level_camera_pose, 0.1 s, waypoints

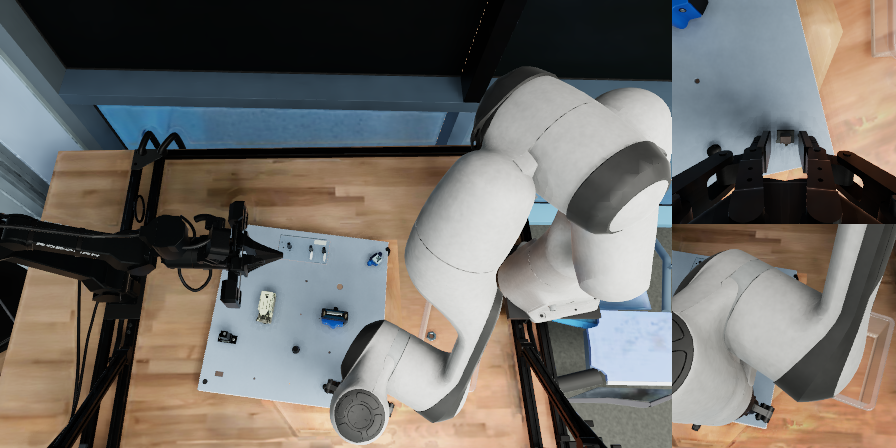R 57 1011 64, 6 99 15, 94 0 -35, 26. Camera 1070, 1 92 40, 100 -1 0
R514753266506599515594500465026

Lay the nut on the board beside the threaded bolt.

R514747266505599515594500465026
